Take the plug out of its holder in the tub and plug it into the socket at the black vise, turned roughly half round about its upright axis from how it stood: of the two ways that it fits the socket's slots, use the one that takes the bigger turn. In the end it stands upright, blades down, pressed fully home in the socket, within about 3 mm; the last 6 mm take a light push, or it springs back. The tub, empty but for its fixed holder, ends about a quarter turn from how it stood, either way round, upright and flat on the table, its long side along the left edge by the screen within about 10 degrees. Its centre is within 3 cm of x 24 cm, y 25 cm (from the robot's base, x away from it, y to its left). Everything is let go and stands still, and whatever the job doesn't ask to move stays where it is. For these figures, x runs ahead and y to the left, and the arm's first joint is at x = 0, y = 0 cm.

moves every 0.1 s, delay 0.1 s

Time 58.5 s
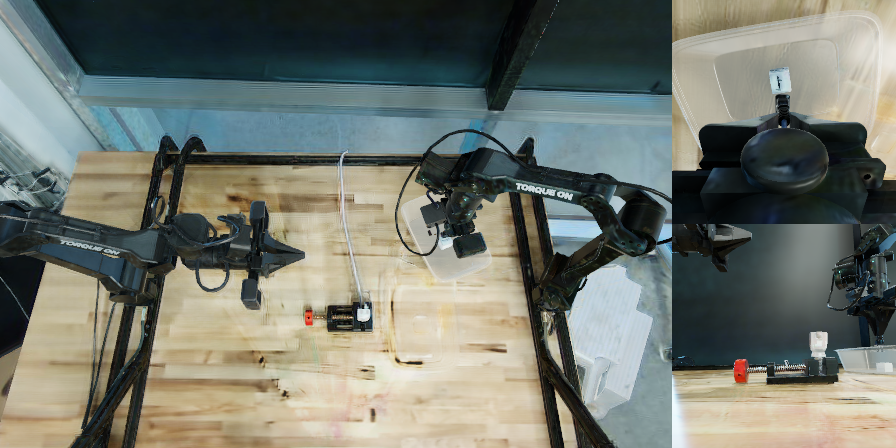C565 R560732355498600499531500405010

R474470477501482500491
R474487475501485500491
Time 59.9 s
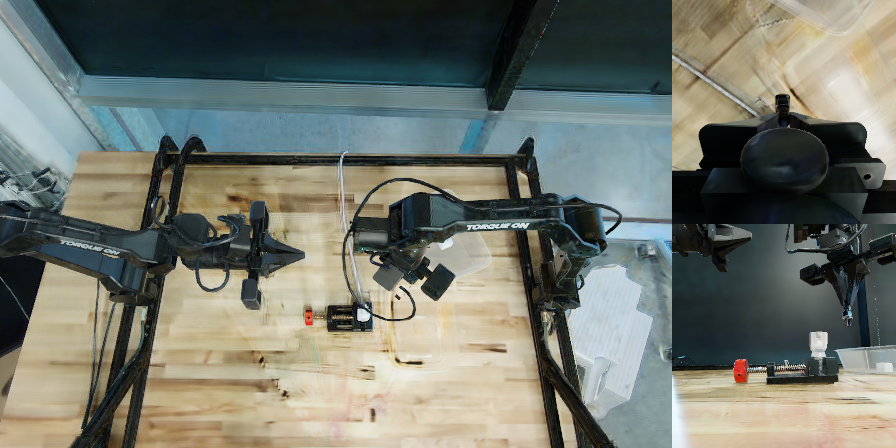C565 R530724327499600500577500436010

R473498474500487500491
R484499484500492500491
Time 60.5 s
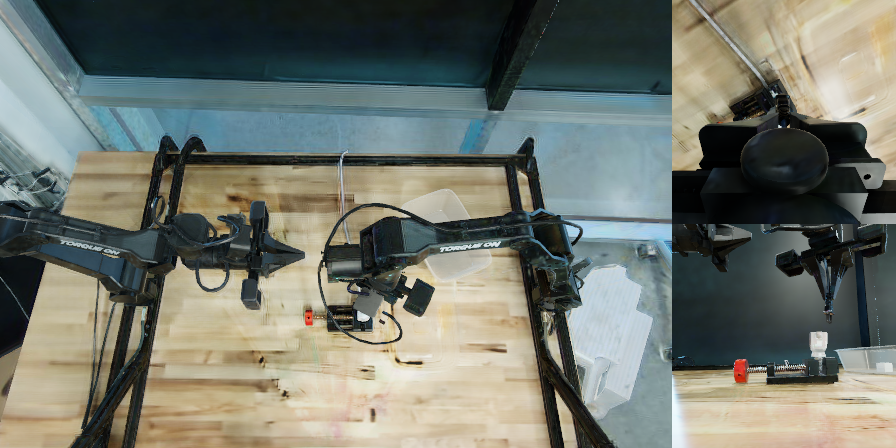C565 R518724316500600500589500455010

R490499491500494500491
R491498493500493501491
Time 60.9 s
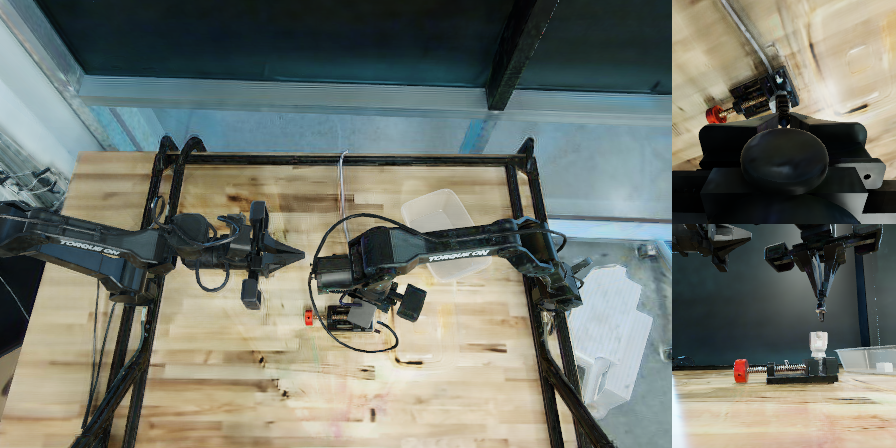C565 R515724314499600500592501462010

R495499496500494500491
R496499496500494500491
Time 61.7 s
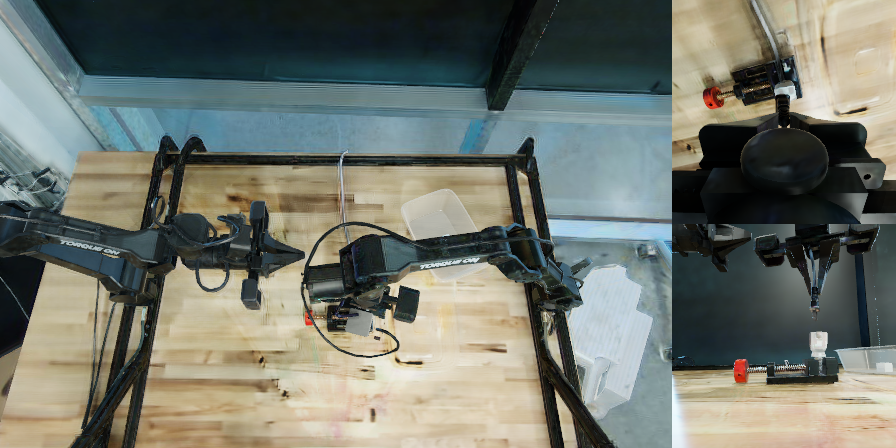C565 R512724311500600500598500479010

hold
hold
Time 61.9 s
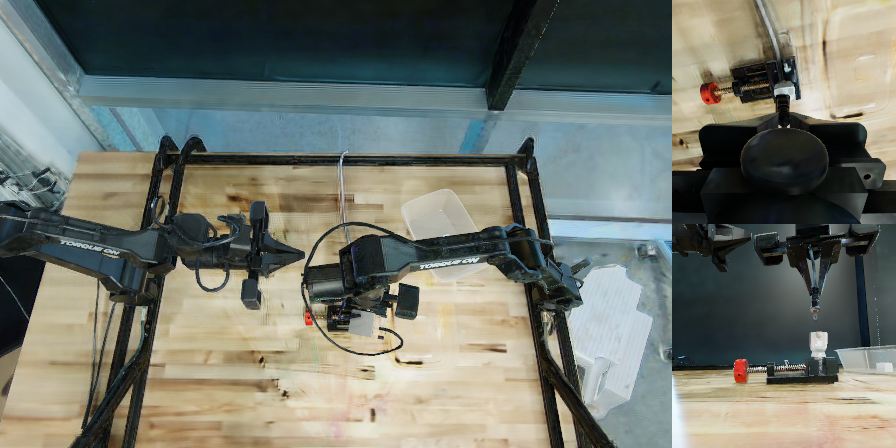C565 R512725311500600500598500482010

hold
R499499501500478501491
R500499500501456500491
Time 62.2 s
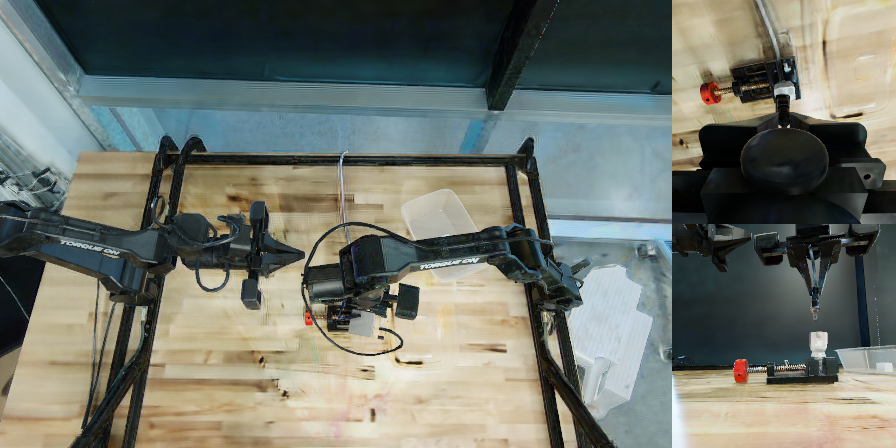C565 R512724311500600500599500488010

R500500500501444500491
R500499500501444500491
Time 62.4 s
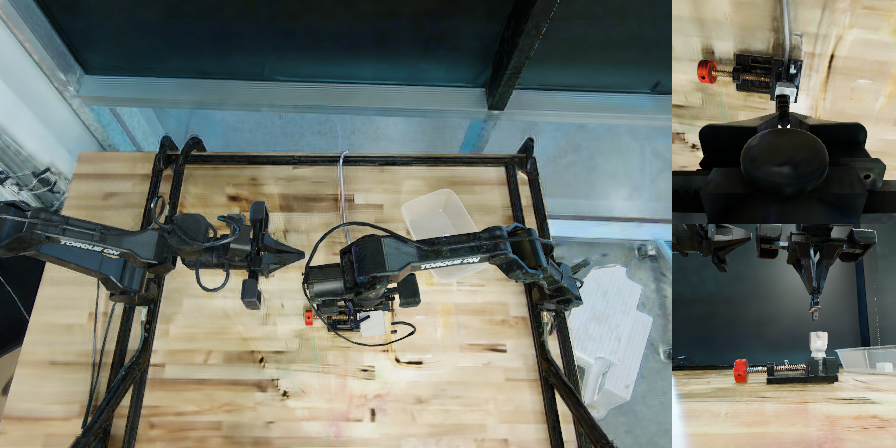C565 R512724311500600500596500529010

R500499500501444500491
R500499501501444500491
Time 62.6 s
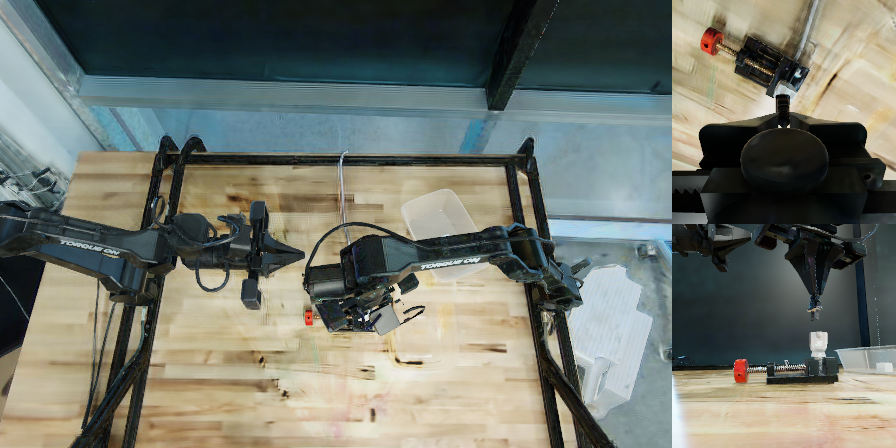C565 R512724311500600500577500563010

R500500500501444500491
R500500500501445500491
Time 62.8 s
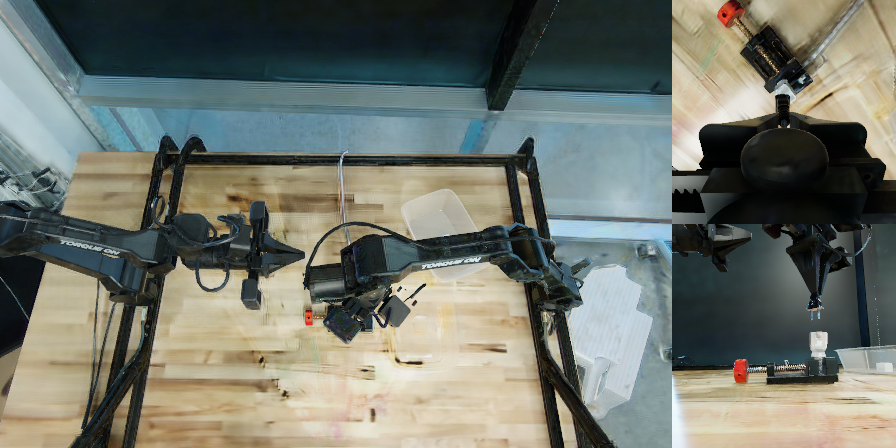C565 R512724311500600499548500588010

R500502500502463500491
R500503500502482501491
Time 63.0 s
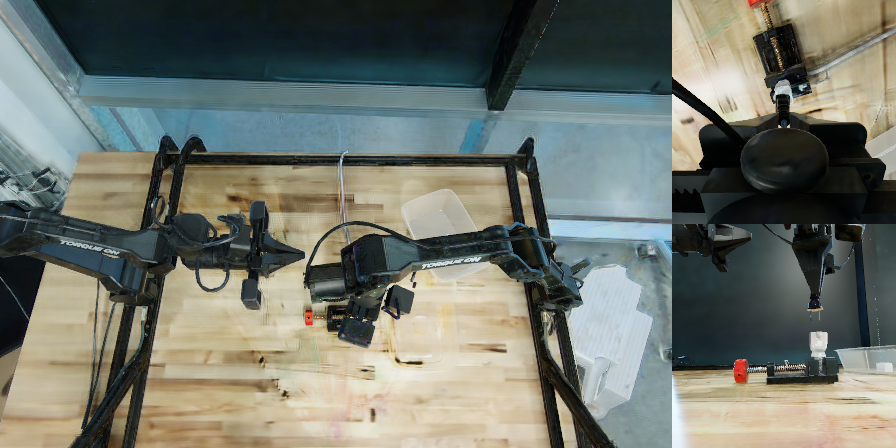C565 R512725310500600500517500599010

R500505500502493501491
R500506500502493501491
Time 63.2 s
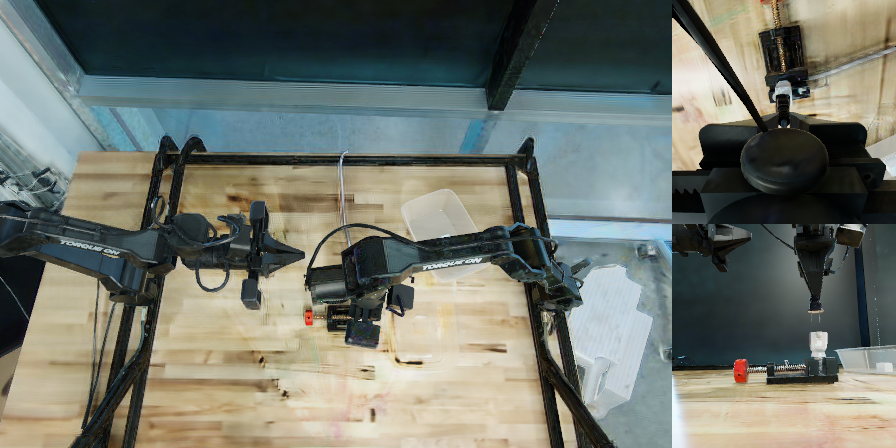C565 R512726310500600501514499599010

R500505500503492501491
R501504500502495500491
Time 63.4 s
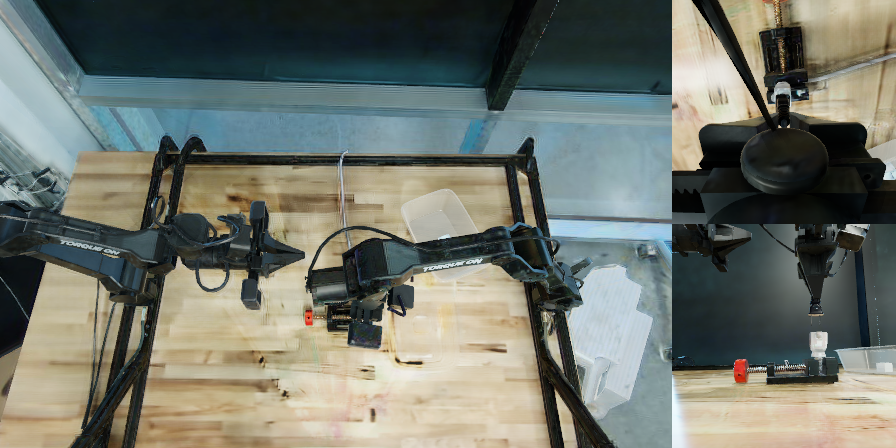C565 R512727310499600503509497600010

hold
hold
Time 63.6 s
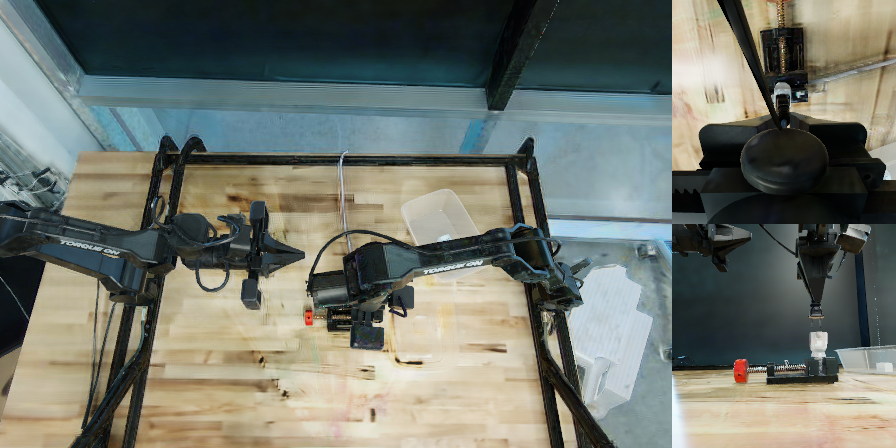C565 R512728310499600504506496600010

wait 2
R501501500500496500491
R502503500500492500491
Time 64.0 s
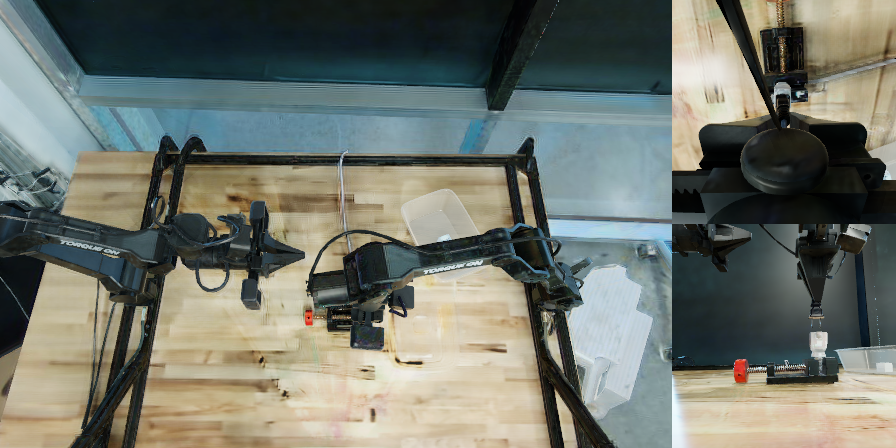C565 R512728310499600504506496600010

R502505500500494500491
R501505500
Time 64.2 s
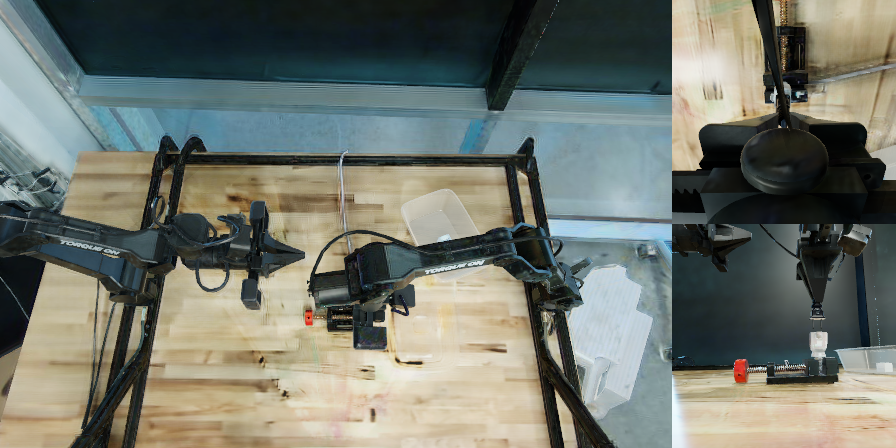C565 R513729310499600504499496600010

R500504500
R500505500
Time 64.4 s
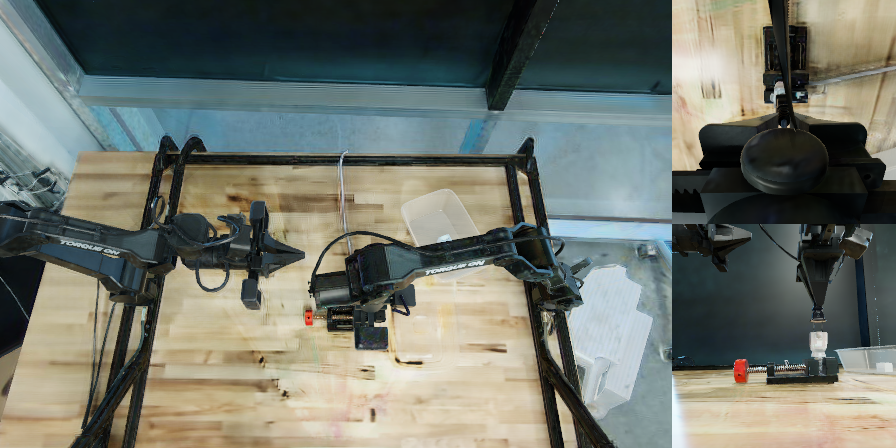C565 R513729310499600504500496600010

R500504500
hold
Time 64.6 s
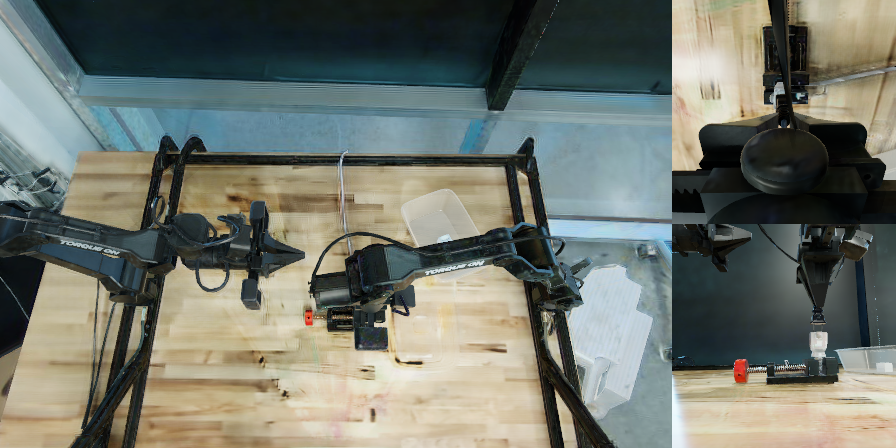C565 R513730311499600504500496600010

hold
hold
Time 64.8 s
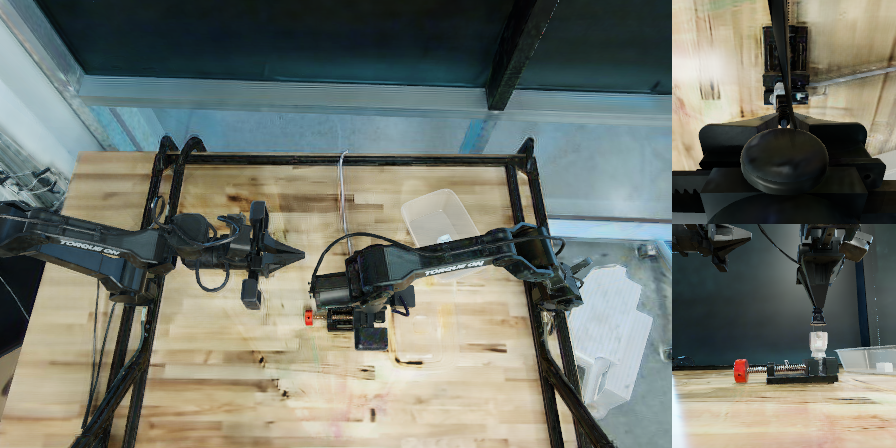C565 R513730310499600504500496600010

R500503500
R500504500
R500506500
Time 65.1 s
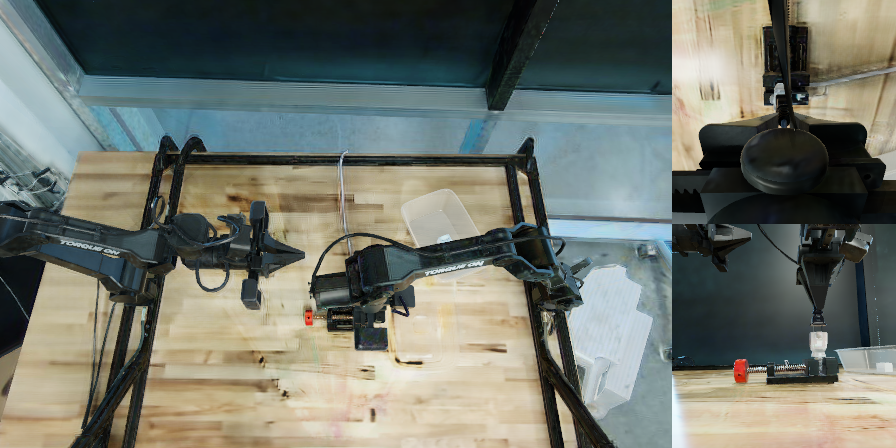C565 R513731310499600504500496600010

R500505500
R500506501
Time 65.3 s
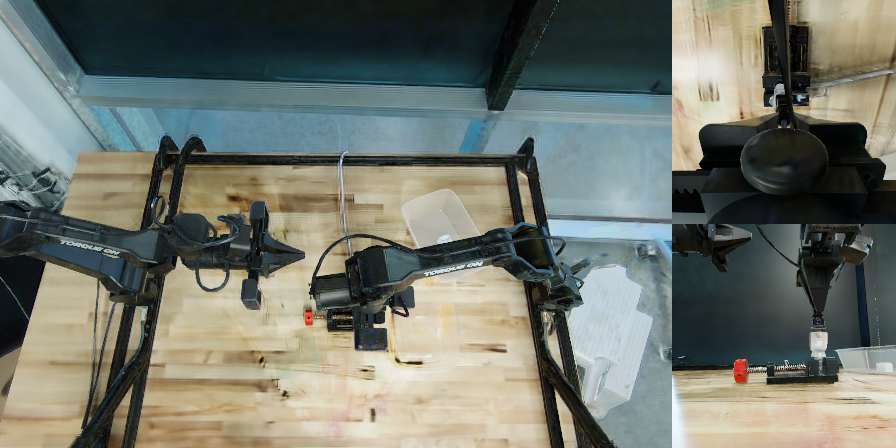C565 R513732311498600504500496600010

R500507501
R500505500
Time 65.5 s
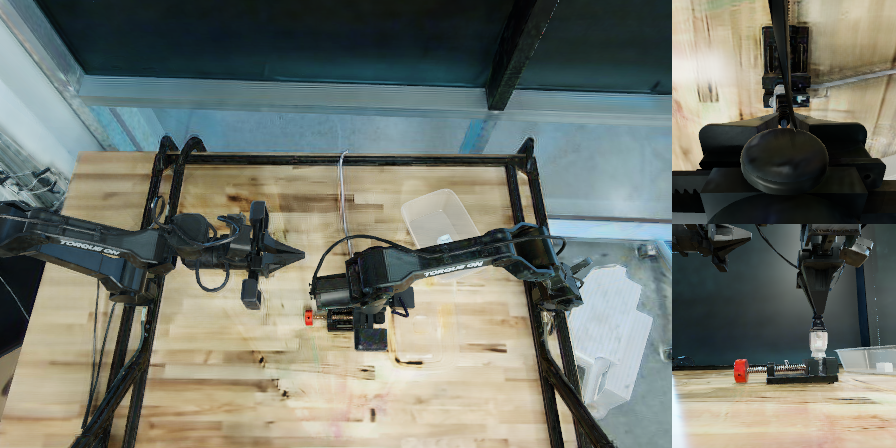C565 R513733311498600503500497600010

R501502499
R500502500
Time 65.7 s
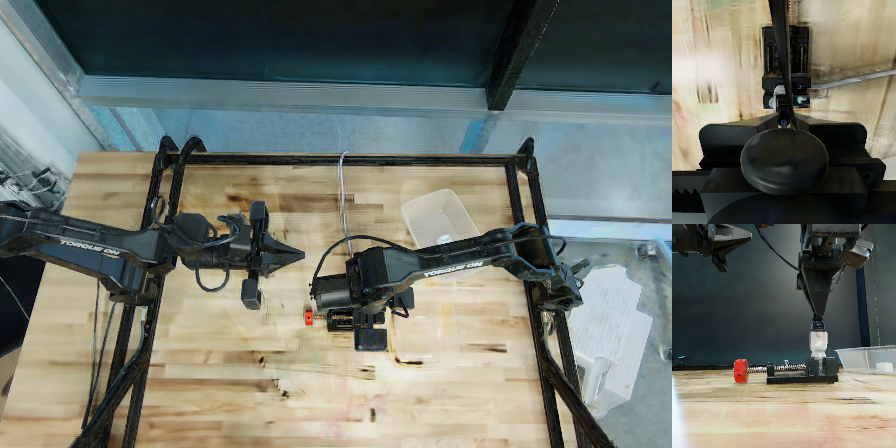C565 R513733311498600503500497600010

R500502500
hold
R501502500
R501500500500500499521
R500499500500500499521
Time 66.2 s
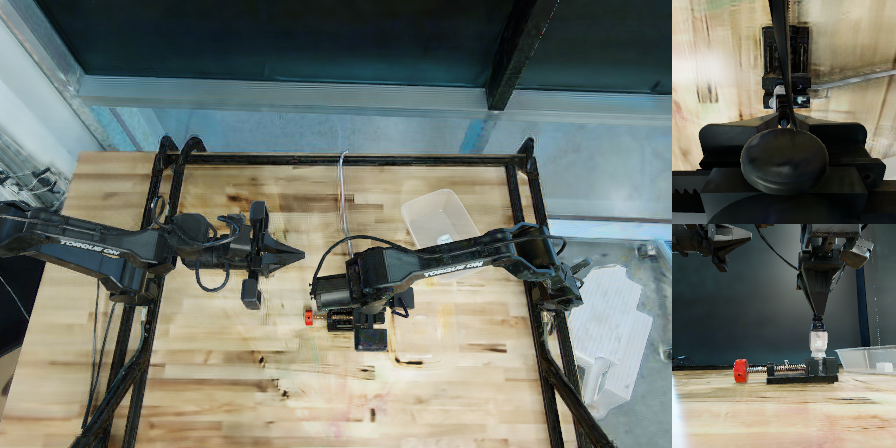C565 R513733311498600503500497600012

R500499500500500500517
R500497500
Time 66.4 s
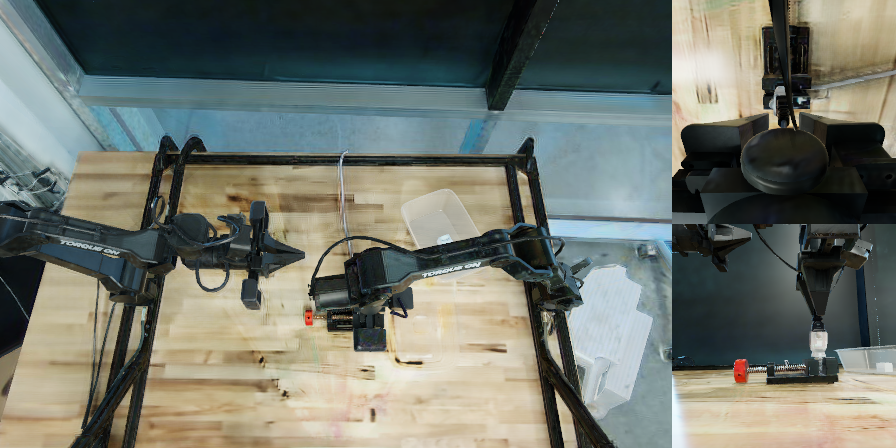C565 R513734311499600503500497600028

hold
hold
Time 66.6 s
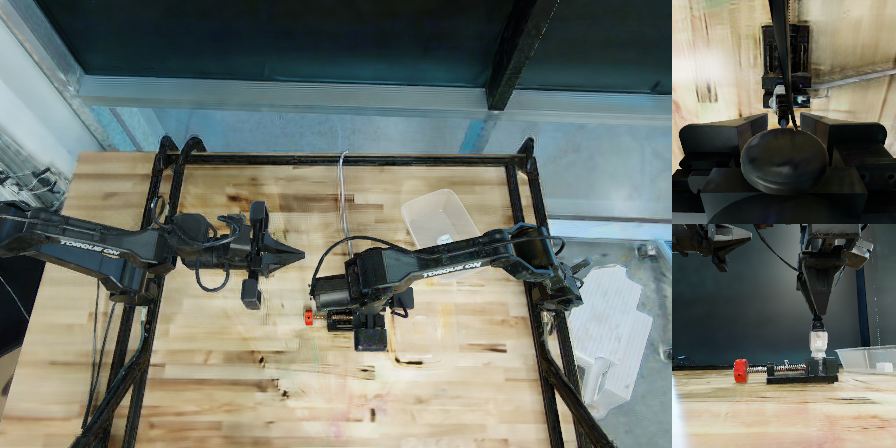C565 R513734311499600503500497600029

hold
hold
hold
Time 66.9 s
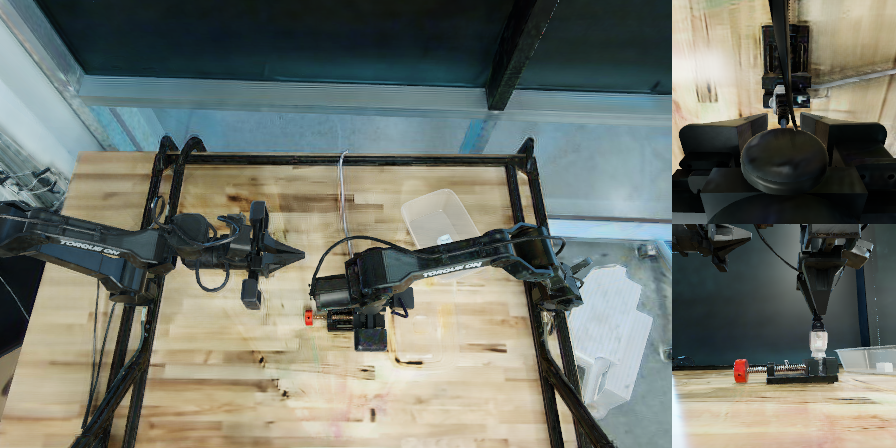C565 R513733311499600503500497600029

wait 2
R512492500500500500505
R523483500500500500505
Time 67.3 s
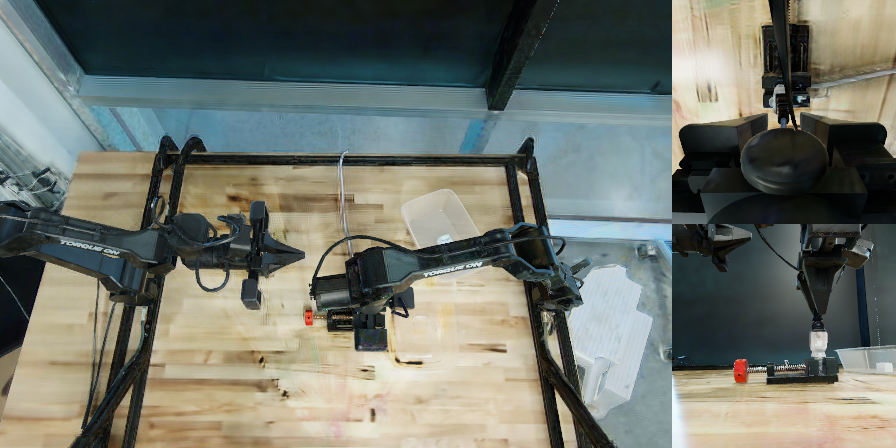C565 R514733311499600503500497600030

R531482503499503500507
R532483506498506501505
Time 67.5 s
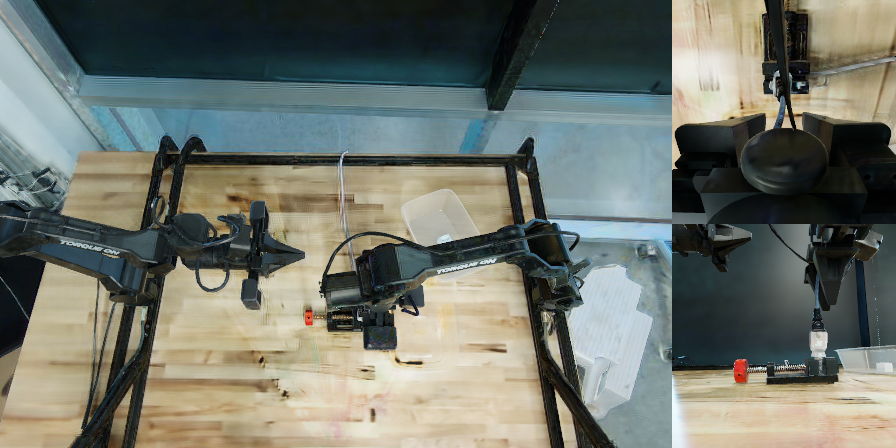C565 R520728311498600503501497600035

R523489506498506501500
R521497512497509502500
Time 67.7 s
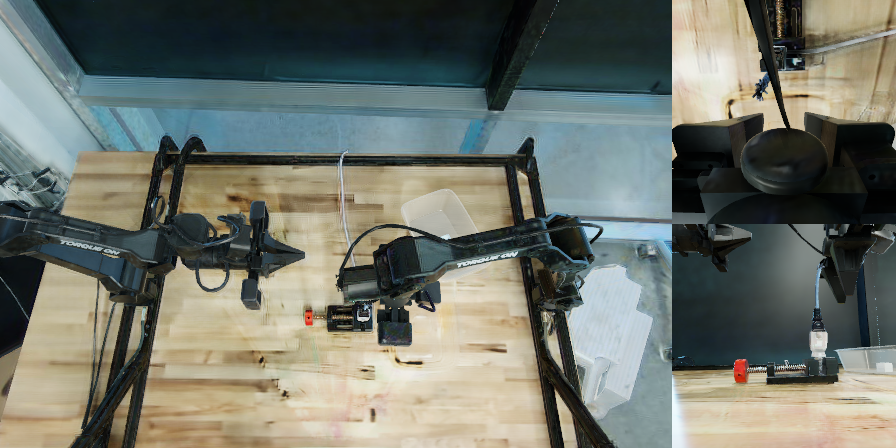C565 R525726312498600502505498600037

R524501519496513503500
R518502516496511502500
